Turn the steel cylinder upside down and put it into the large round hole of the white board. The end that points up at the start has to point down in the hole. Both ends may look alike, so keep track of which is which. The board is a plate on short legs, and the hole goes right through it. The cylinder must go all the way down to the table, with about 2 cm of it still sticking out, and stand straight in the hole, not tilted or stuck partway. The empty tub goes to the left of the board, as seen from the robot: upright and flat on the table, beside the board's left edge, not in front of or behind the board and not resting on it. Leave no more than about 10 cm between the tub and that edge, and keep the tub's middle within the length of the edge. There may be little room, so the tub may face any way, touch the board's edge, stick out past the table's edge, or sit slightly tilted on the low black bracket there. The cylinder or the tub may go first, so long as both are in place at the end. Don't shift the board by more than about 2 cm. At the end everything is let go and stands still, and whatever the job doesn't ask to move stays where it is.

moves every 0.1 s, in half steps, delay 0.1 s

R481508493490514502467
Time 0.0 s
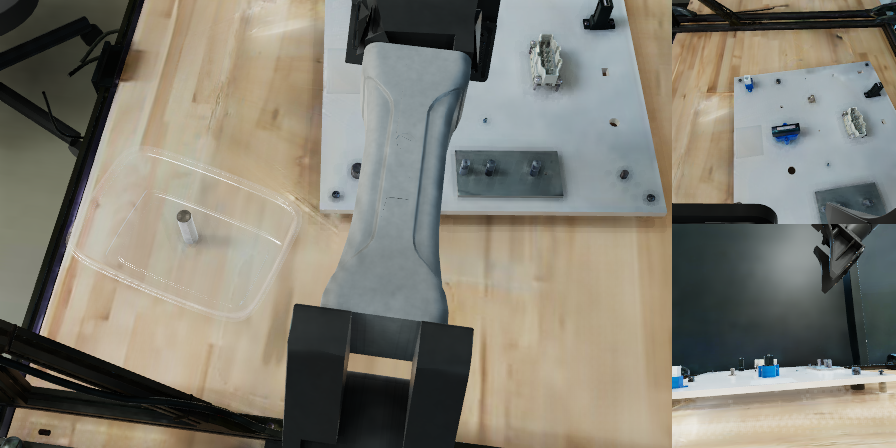C561 R516660383512567574599501484073

R459516487482526503467
R444524479473538507479
R444538471465548510500
R457548461461556511508
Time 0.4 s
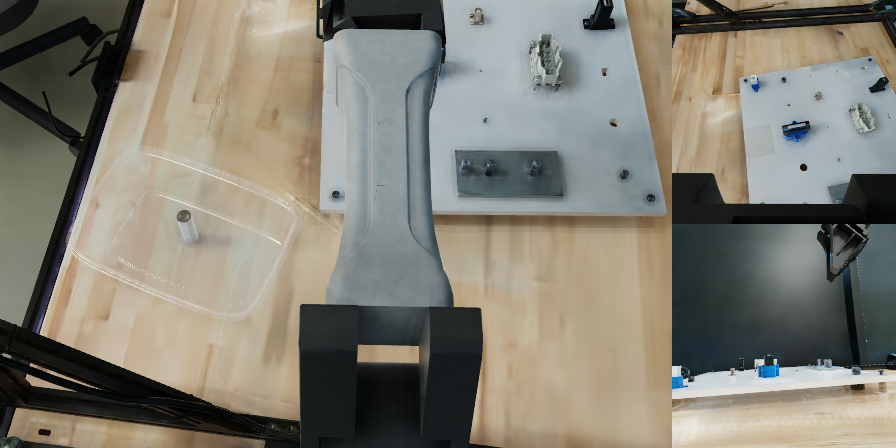C561 R508658384516569570597502477038

R462550454459558511500
R459546450461558511500
R457544451462558513500
R453542451464558512500
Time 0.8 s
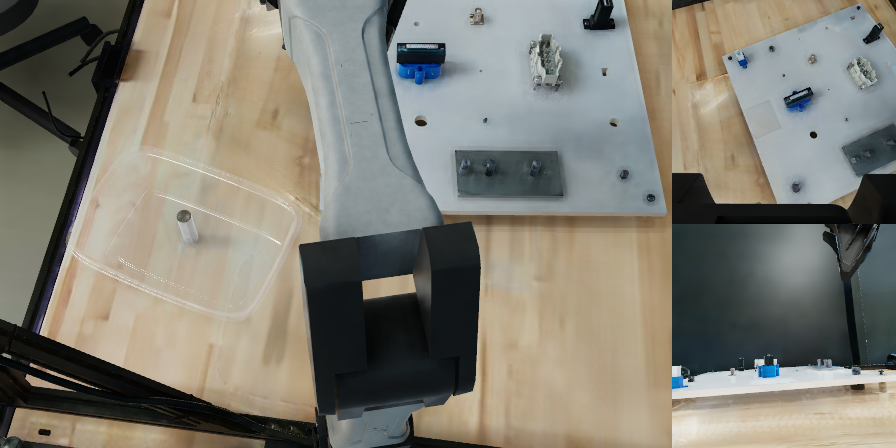C561 R499663381525580554589503455039

R453542451464558514500
R451540452464558516500
R449540452467556518500
R447538452467556520500
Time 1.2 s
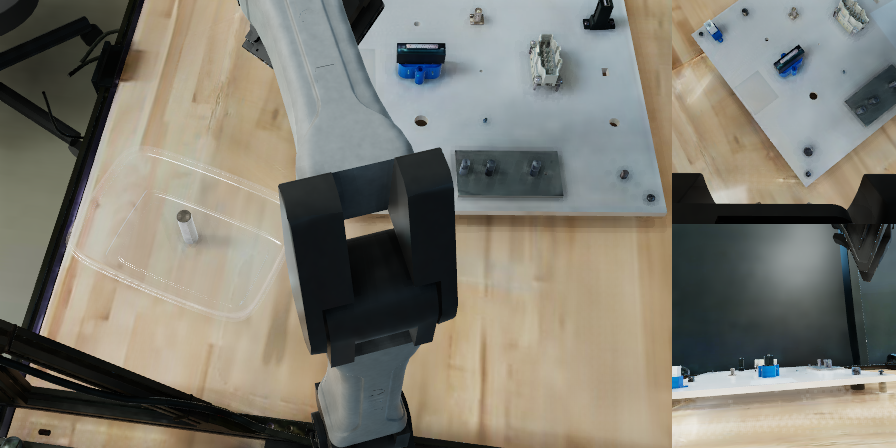C561 R490667377528589536576503434039

R441538451469554522500
R437540454470552525500
R434540457472552525500
R432540459475552529500
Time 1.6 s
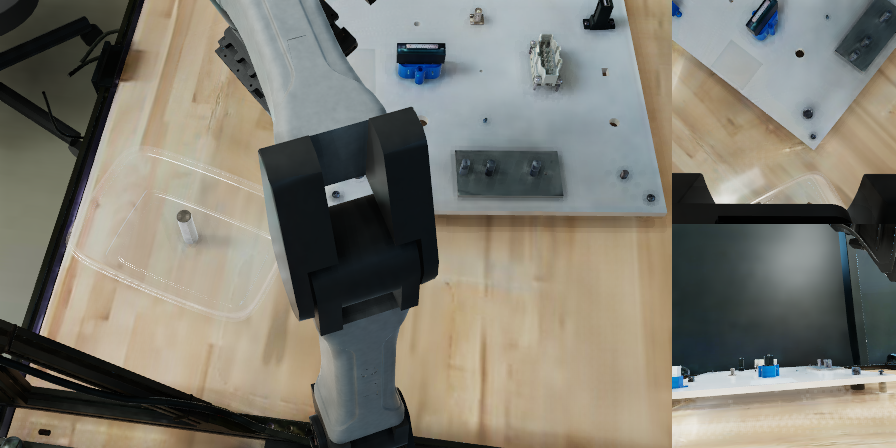C561 R481671373525595520558502418039

R429542464475552529500
R429548464477552530500
R430560461475552531500
R435572463476548528500
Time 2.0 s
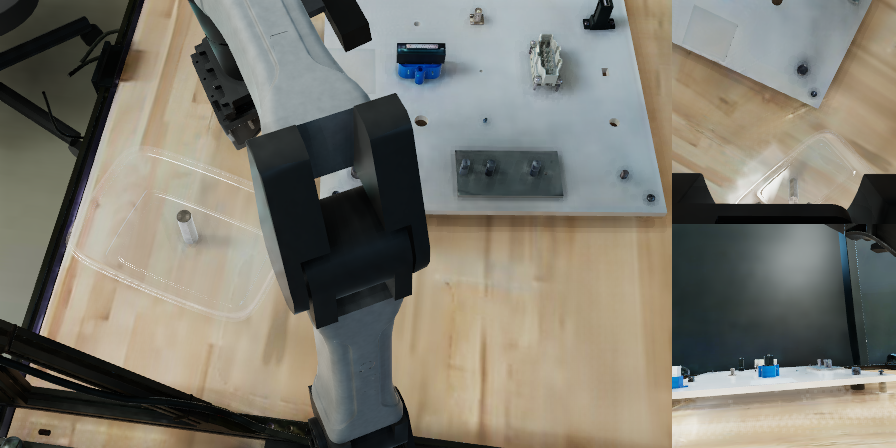C561 R471676369514599509537503407039

R439566474482544527500
R446556483490536524500
R456544491496530521500
R464536494497524519500
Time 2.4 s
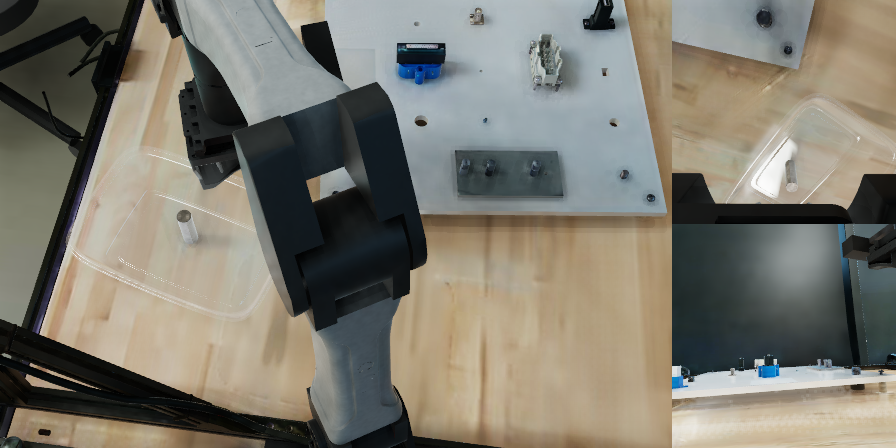C561 R463686365505600498518497402039

R473528495499520516500
R479524494498516514500
R482520491498512511500
R484520489497510509500
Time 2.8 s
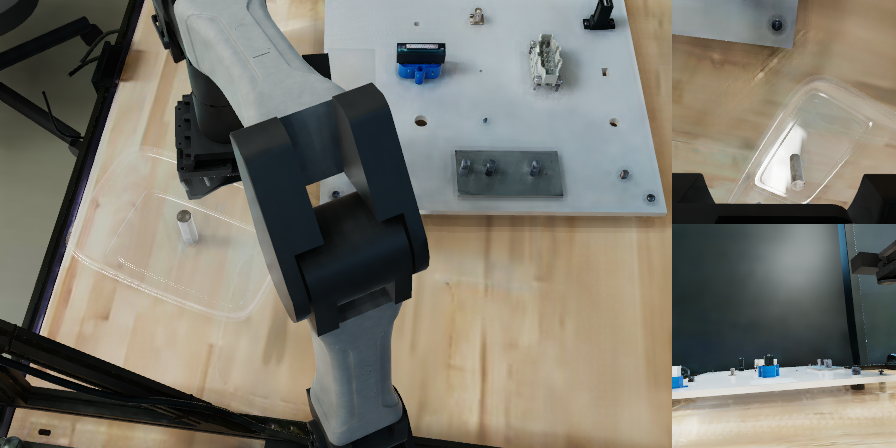C561 R459690365498600498509499400039

R484520489497508509500
R485522486497508509500
R487518486497508507500
R492512487497506505500
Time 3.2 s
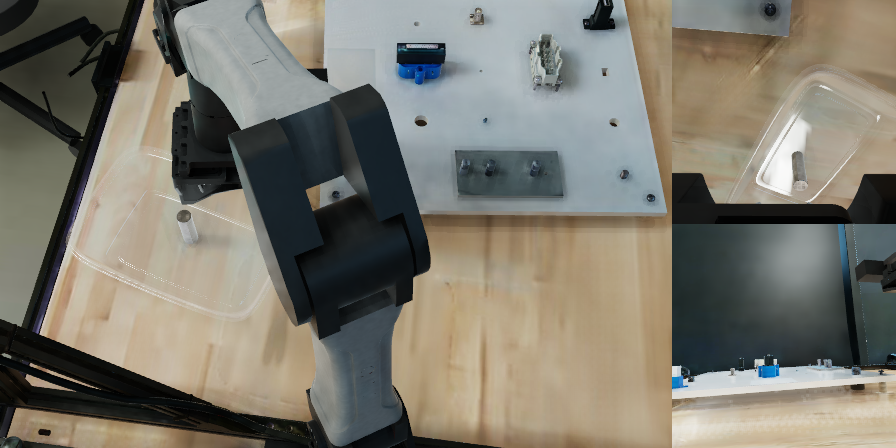C561 R458693365495600499506499400039

R494506487496504503500
R498506486
R500506486
R499506484
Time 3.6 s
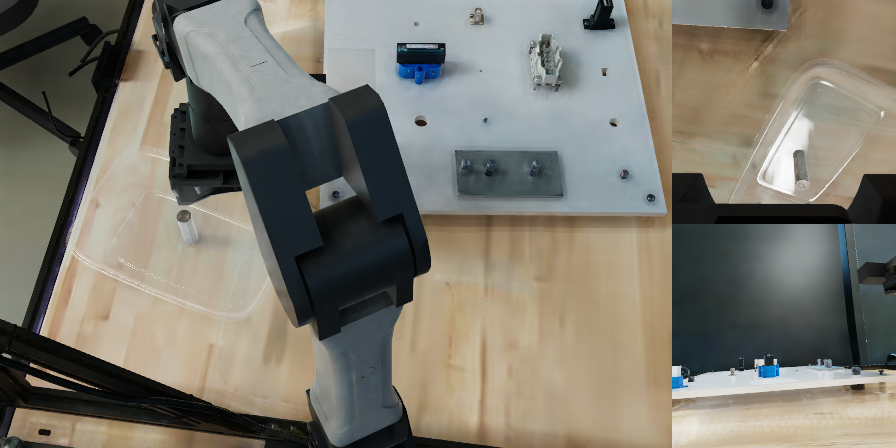C561 R457693365493600500504500400039

R500506486
R500504490
R501502494
hold
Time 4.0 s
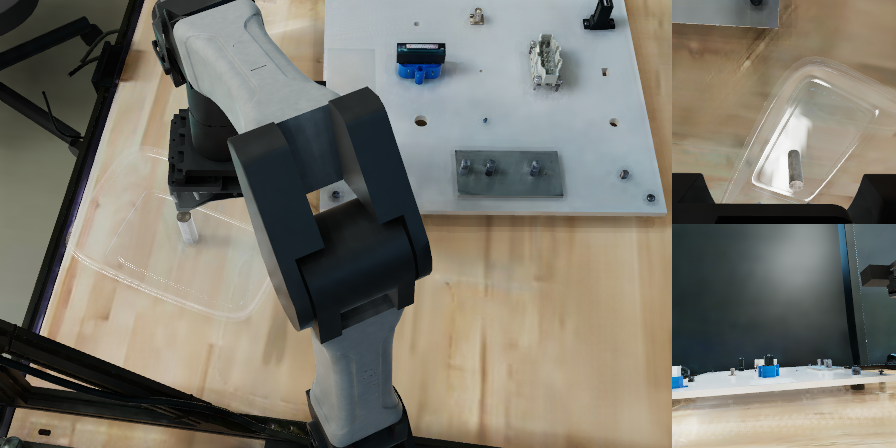C561 R456694364493600498504499400039

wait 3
R494518491498500502495
R489532482499500504495
R489532484
R487528496503500506505
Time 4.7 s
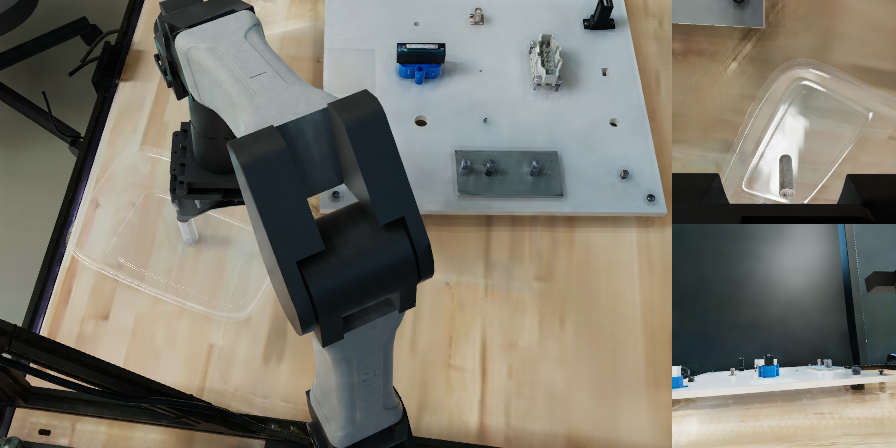C561 R457697360493600496504496400032

R485524509508500509500
R488518512507500507500
R490518512505500507500
R488516514505500505500
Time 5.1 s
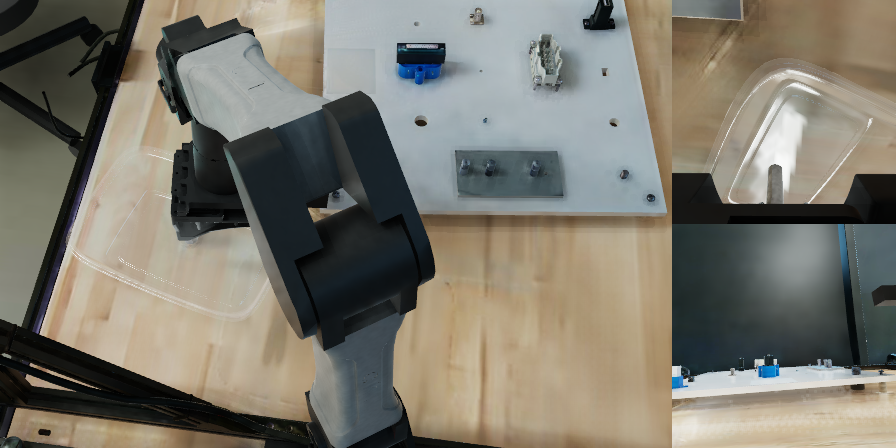C561 R456701359491599495504496400034

R490520512505500505500
R493516509
R495518509
R495518509
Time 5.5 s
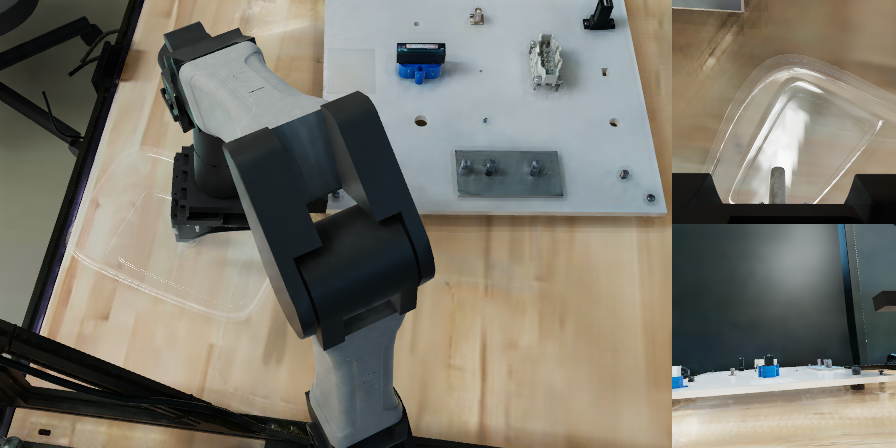C561 R455703359489599497504497400034

R495522509
R495524509500500502500
R497520509
R497516507
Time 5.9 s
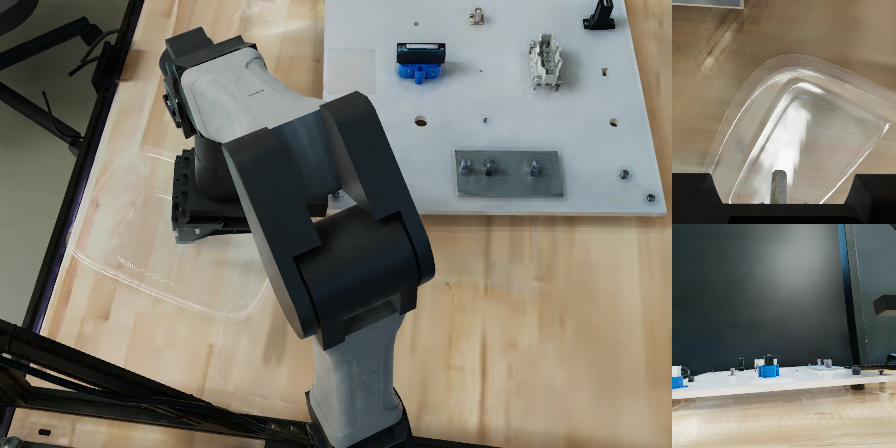C561 R455705359488599498504499400034

R499514506
R499514504
R499516504
R499516504
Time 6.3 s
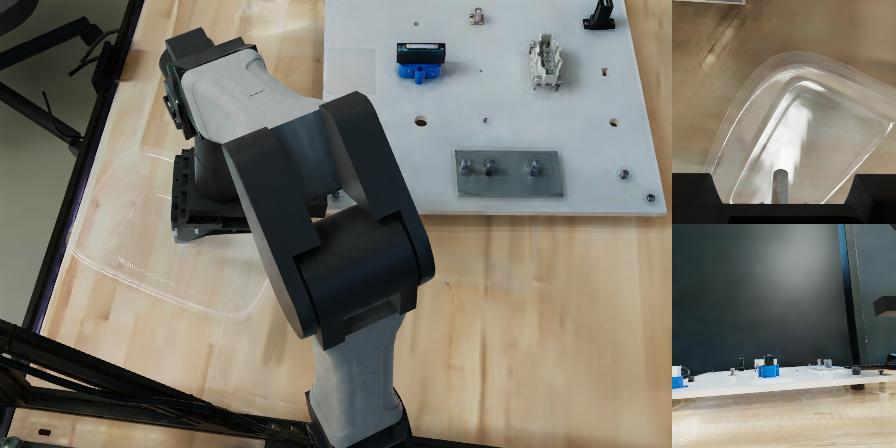C561 R454705360487599499504499400034

R501512504
R500506502
hold
hold
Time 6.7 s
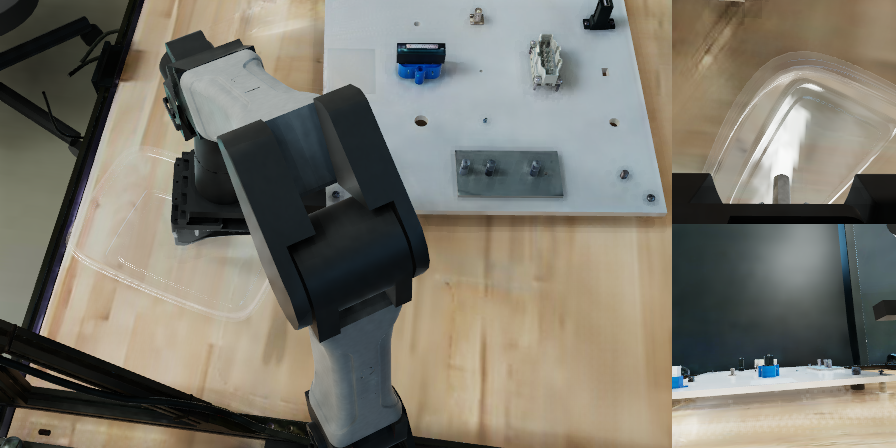C561 R454707360488599498504498400034

hold
R500500500500500500466
R500500500500500500466
R500500500500500500479
R500500500500500500488
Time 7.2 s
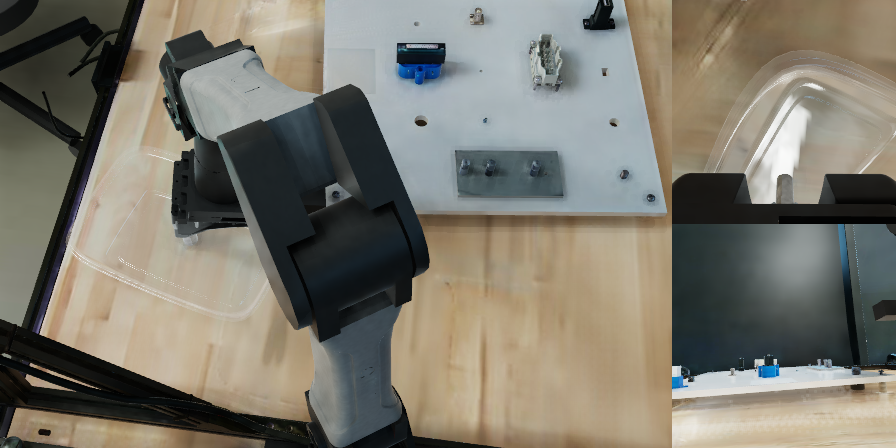C561 R454706360488599498504498400014

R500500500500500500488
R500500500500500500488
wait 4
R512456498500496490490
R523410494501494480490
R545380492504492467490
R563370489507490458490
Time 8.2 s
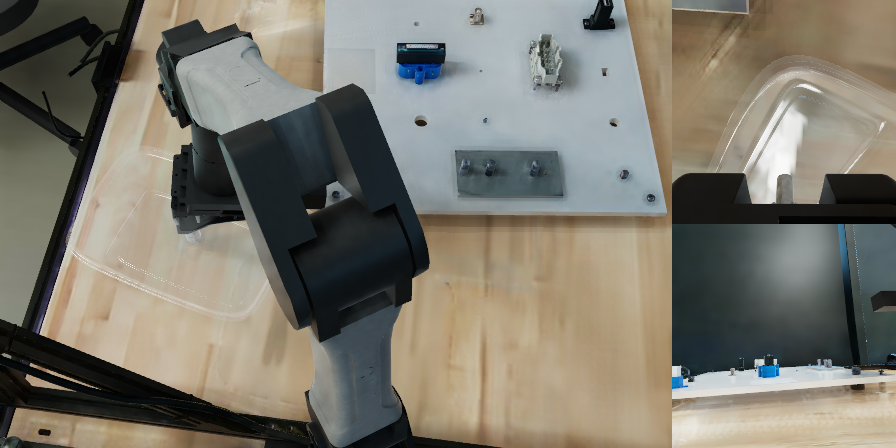C561 R455701361492600496504497400014

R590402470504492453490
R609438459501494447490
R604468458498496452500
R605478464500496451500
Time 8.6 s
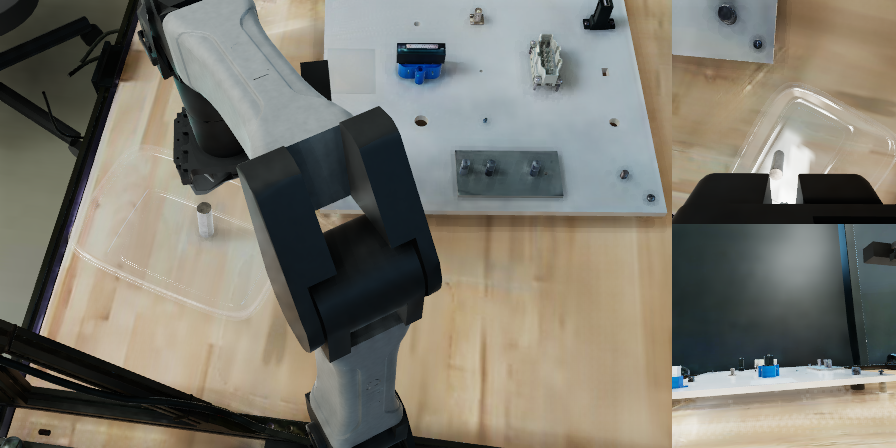C561 R464688359510599500508499400000

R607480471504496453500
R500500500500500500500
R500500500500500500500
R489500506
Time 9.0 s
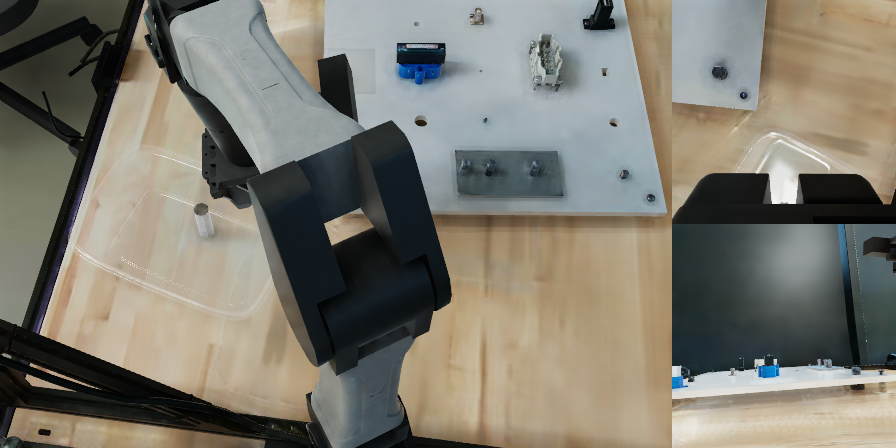C561 R473687356524597499509497400000

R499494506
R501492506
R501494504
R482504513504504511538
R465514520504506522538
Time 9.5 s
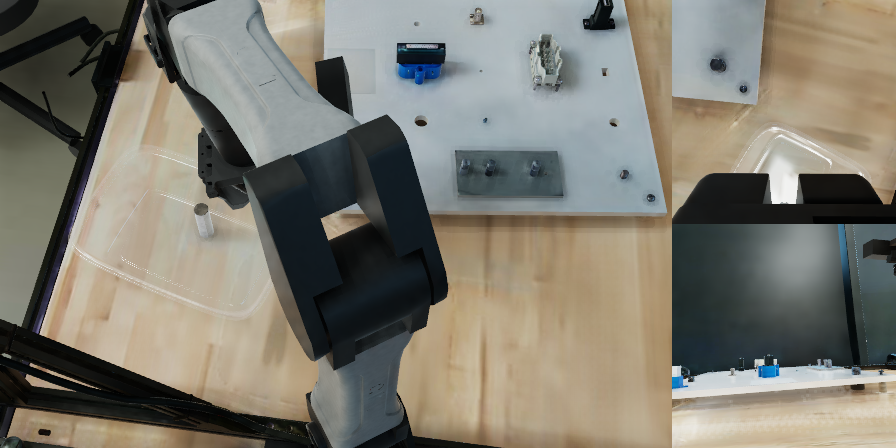C561 R472688356523597499508496400003

R467512518501506520532
R465518518500508522510
R465520520500510524500
R465520520502510524500
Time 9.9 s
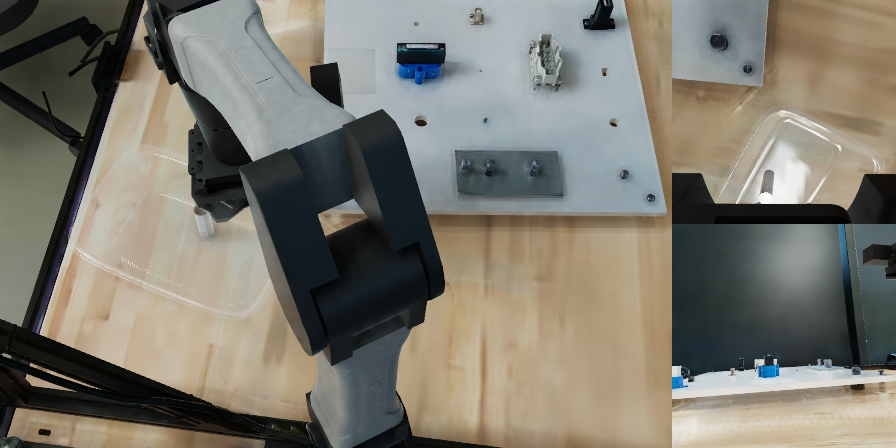C561 R467689358514599499507498400039

R474516517501508518500
R476512516503508516500
R480510516503508516500
R482512513500508514500
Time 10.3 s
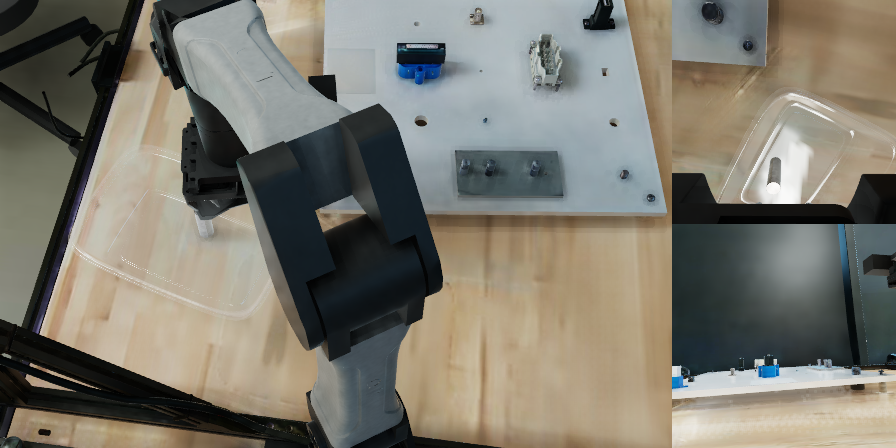C561 R463692360504600499505499400038

R484512513500508514500
R482510513500508512500
R484512513500508512500
R486510511500506510500
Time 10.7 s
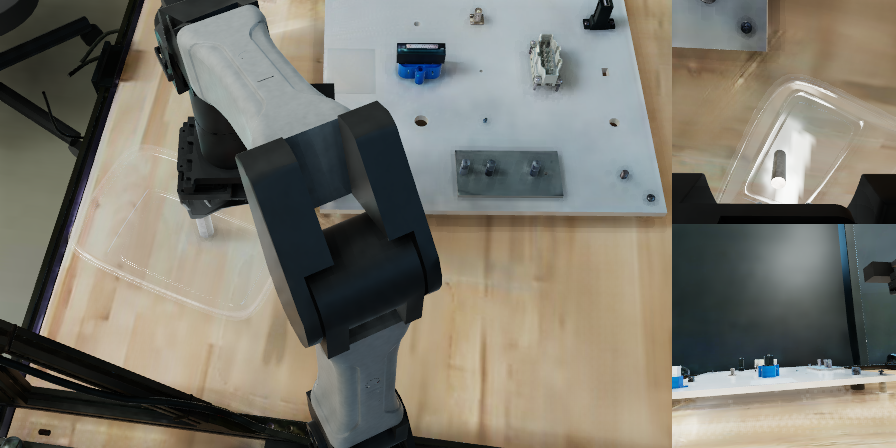C561 R460693361498600499503499400038

R493508507501506508500
R497506507501504504500
R501504504
R501500506
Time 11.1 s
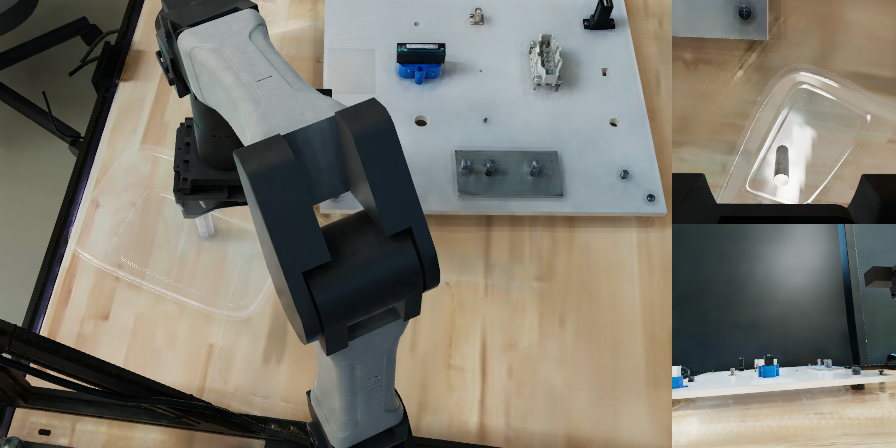C561 R458694362495600499502500400038

R503500504
R503500504
R503502504
hold
hold
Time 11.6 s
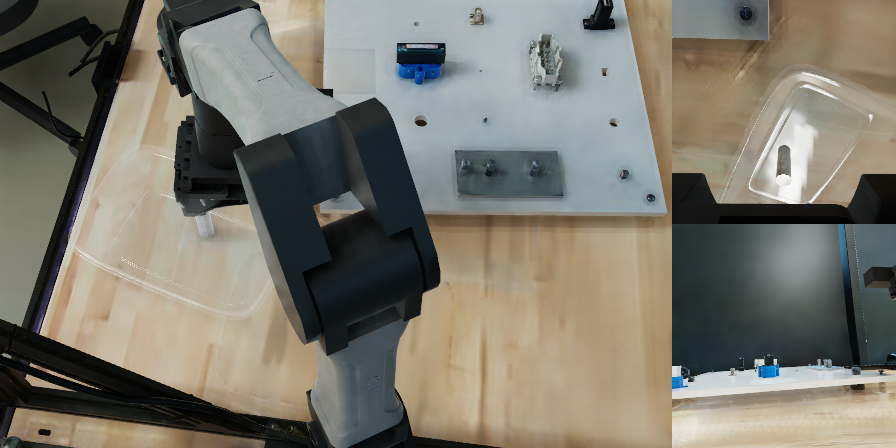C561 R458694363495600500501500400038

hold
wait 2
R502522498498500500494
R500538500496500501494
R500544500
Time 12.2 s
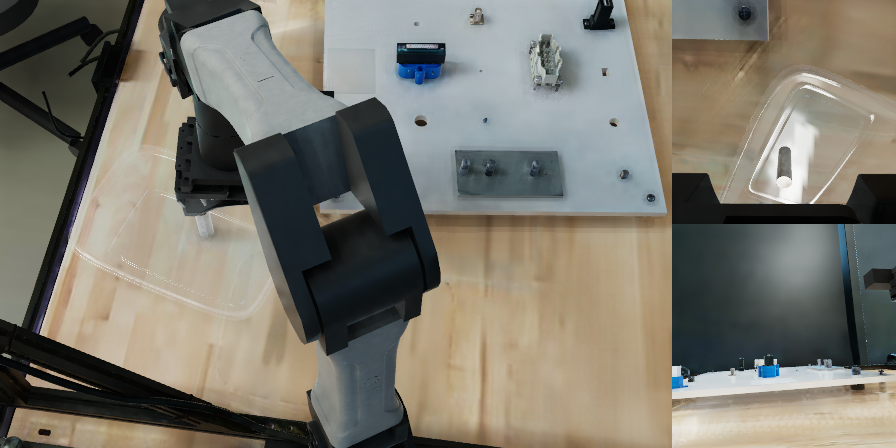C561 R459696362494600499500499400031

R497540505498500500505
R495528509
R495522509
R495514509
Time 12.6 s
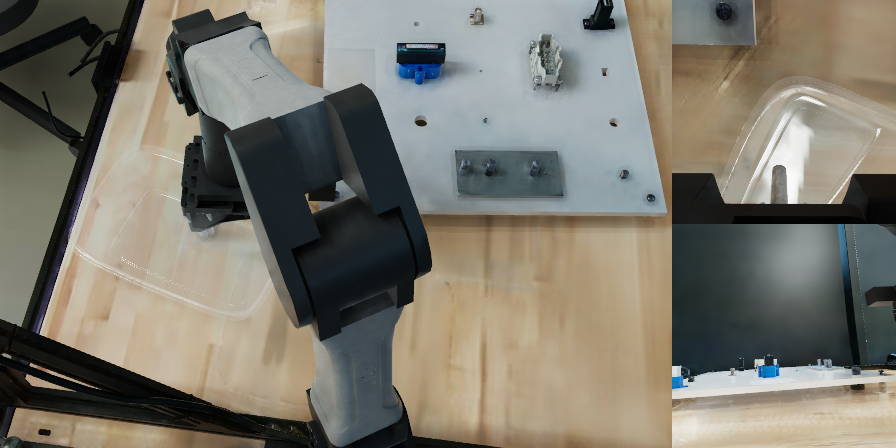C561 R459703362495600496500496400032

R497512507
R497512507
R499516504
R498518502
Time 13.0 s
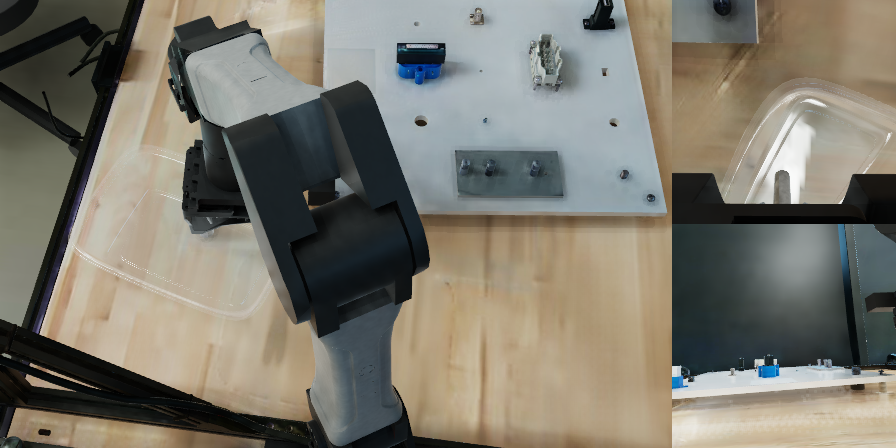C561 R459705362495600497500497400032

R498516502
R499508504
R497504505
R499500504
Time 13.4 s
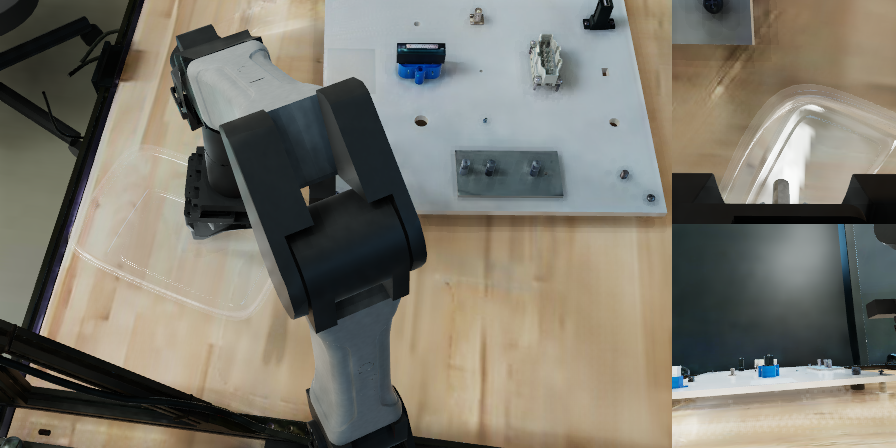C561 R459707362495600497500497400032

hold
hold
hold
R500500500500498500468
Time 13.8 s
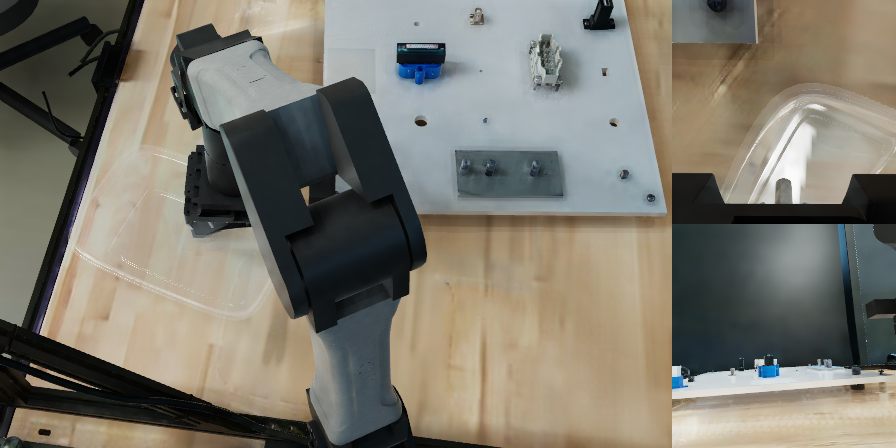C561 R459707363494600498500498400032

R500500500500498500468
R500500500500498500482
R500500498500498500488
R500500498500498500488
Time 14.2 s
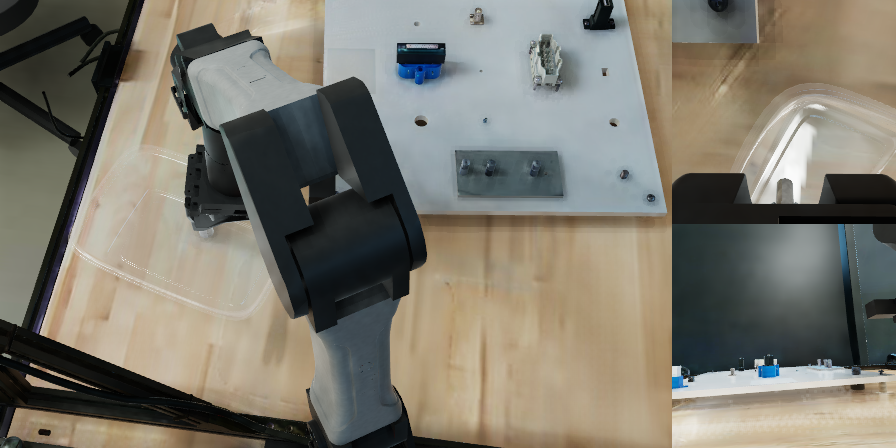C561 R459707363494600498500498400013

R500500498500500500488
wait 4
R510454496500496490490
R519410495501494480490
R539376491503492469490
R555362491505490461490
R578394472504490455490
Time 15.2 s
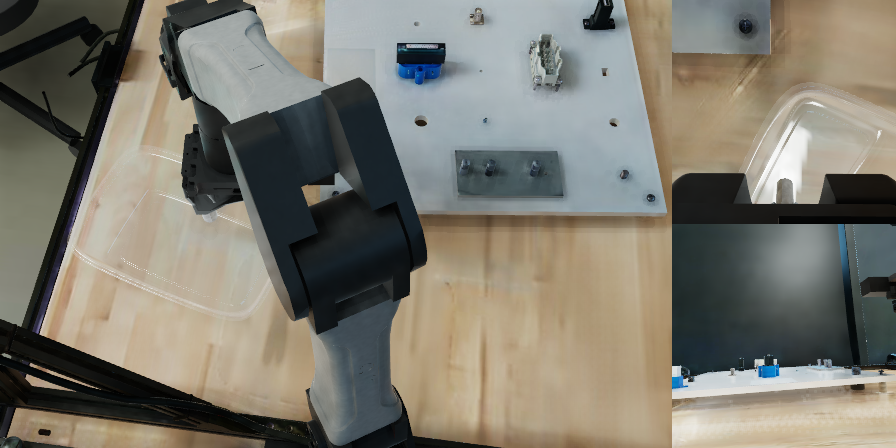C561 R461697364502600498501498400013

R600430456499492449490
R594462455496494454490
R597472461498494454490
R598474469504494455490
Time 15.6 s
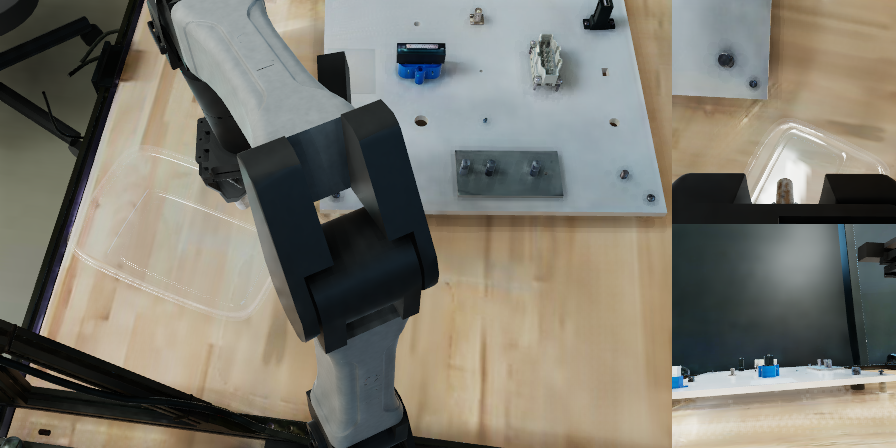C561 R472688360522598498504497400013

R591474476507494460490
R597476475507496458490
R601480476507496456490
R594482480507496458490
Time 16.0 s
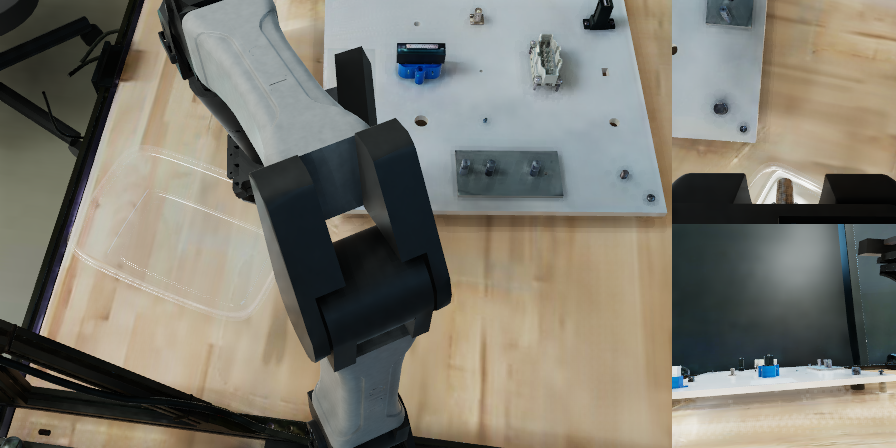C561 R484687356539592499505497400013

R596480479507496458490
R598478481509494456490
R592478482509494460490
R596478481509494456490
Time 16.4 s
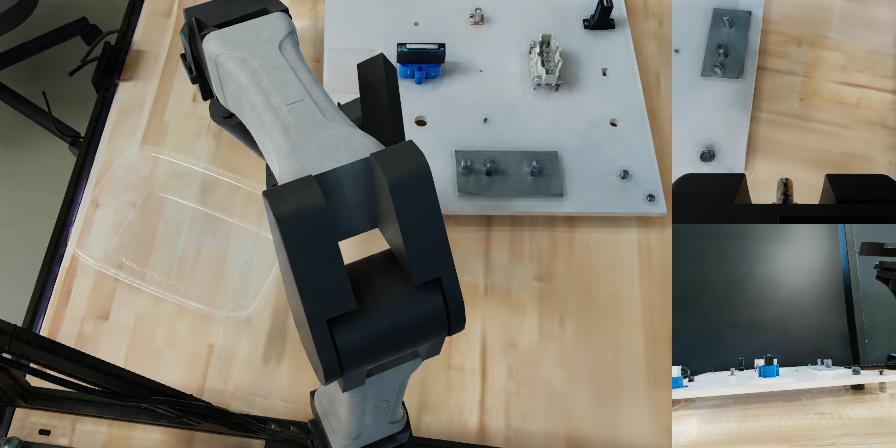C561 R497687352555583500506496400013

R599476483511494456490
R591476486509494458490
R592476490511494458490
R594478494513494455490
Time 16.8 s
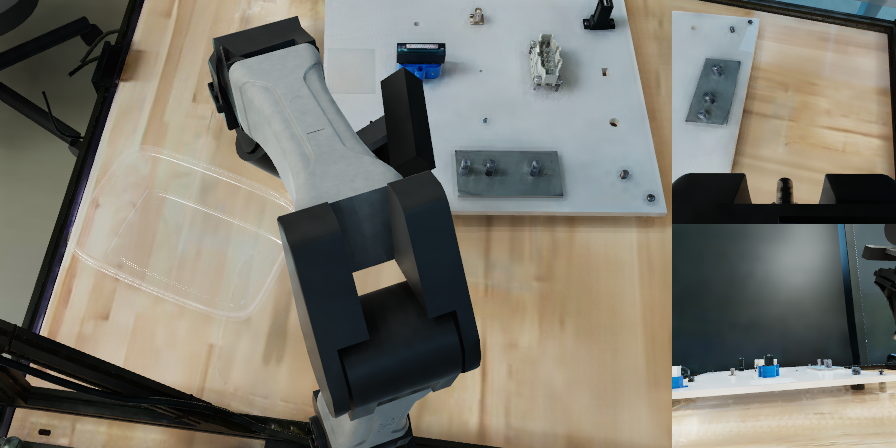C561 R510687347570572501506495400013

R586480495513494457490
R588484495513492457490
R589486499515492455490
R581488500515492459490
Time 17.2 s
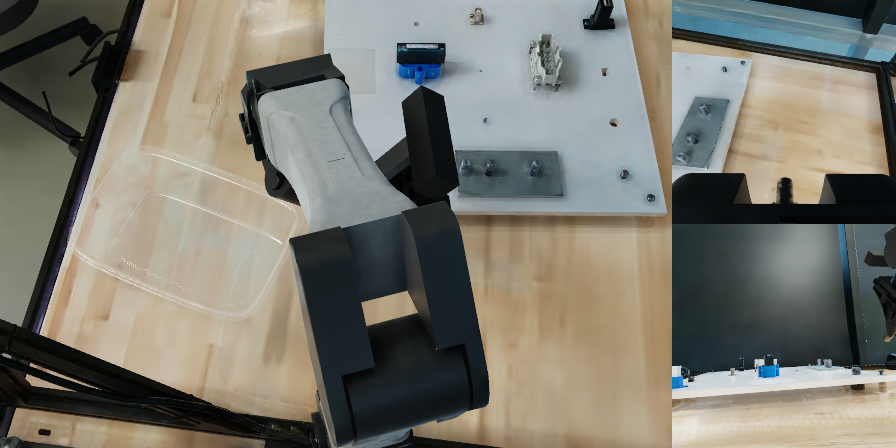C561 R523688343582558502506495400013

R570506506514492461490
R561524514514492463490
R547524516513492469490
R538534522516494473490
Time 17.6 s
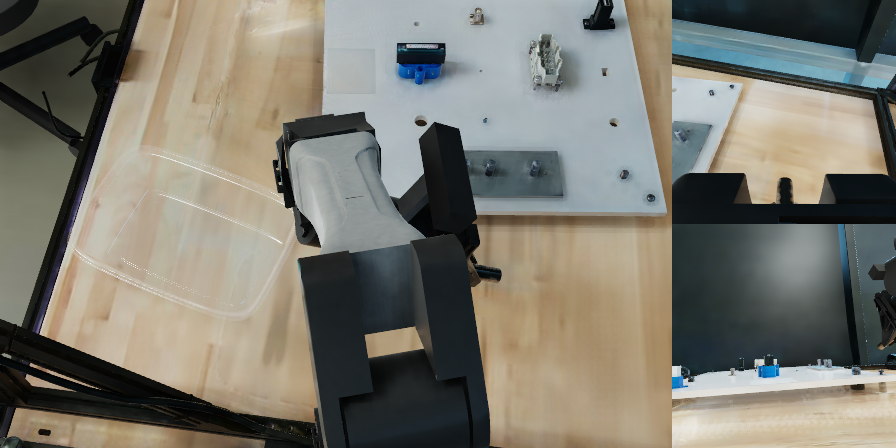C561 R533693339589544504508493401013

R527536530518494477490
R525542526517496479490
R521536525515498483490
R517526528516498485490
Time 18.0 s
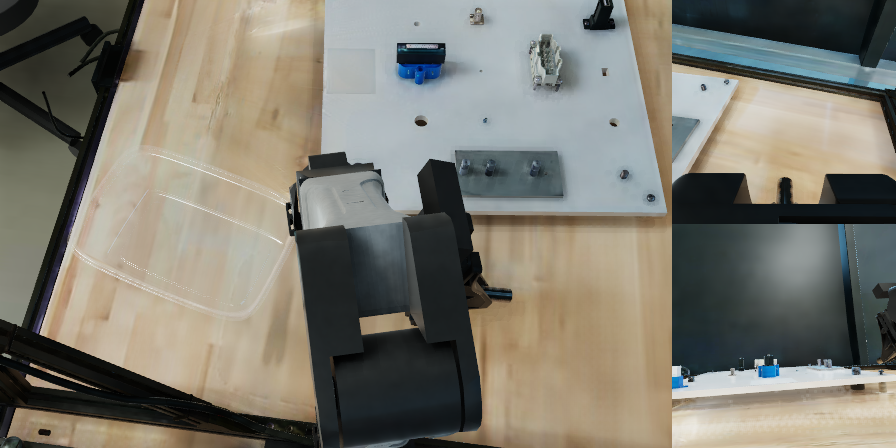C561 R537703338593537506509493401013

R513510528516498487490
R508506525514498489490
R508502523513498492490
R507504519511500492490
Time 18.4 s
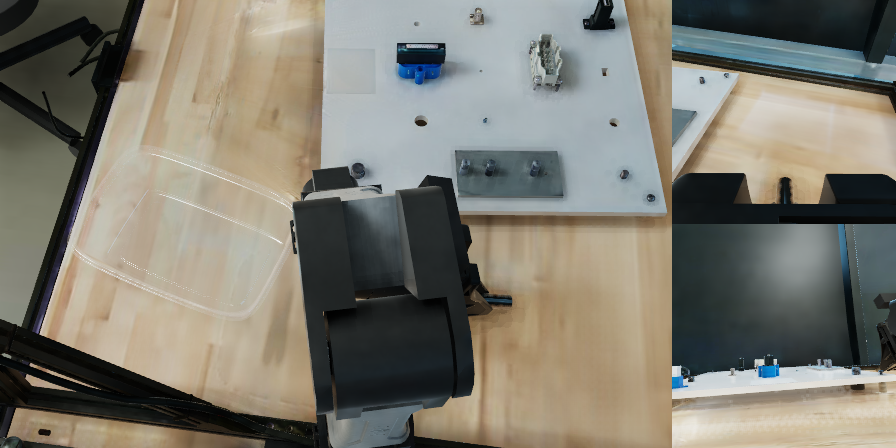C561 R538708339593535507510495401013

R509498515508500490490
R508496513507500491490
R508496513508500490490
R508500511507500491490
